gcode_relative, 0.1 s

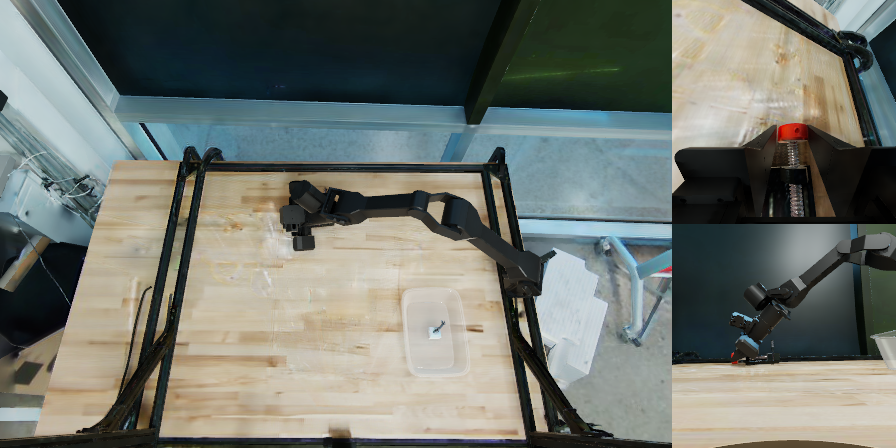R 616 -187 28, 69 -22 -69, 8 -92 38, 33. Camera 476 306 1034, 0 -43 -90, -100 -1 0

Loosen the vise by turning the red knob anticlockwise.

G91 G1 X0.5 Y-0.2 Z0.5 A4.1 B0.3 C0.4 S27.9
